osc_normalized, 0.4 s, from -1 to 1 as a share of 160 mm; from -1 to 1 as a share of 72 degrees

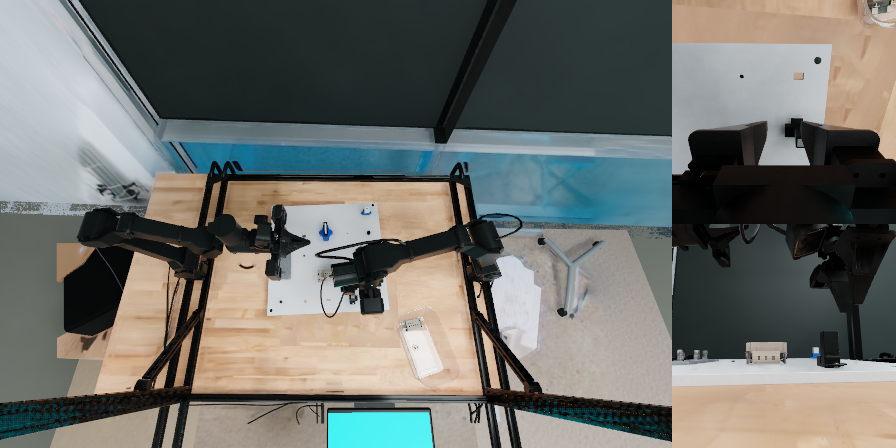R 371 71 116, 0 -1 -100, -7 100 -1, 31. Camera 463 303 1044, 0 -42 -91, -100 -2 0

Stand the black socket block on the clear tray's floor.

[0.202, 0.126, -0.063, 0.000, 0.000, 0.000, 0.21]
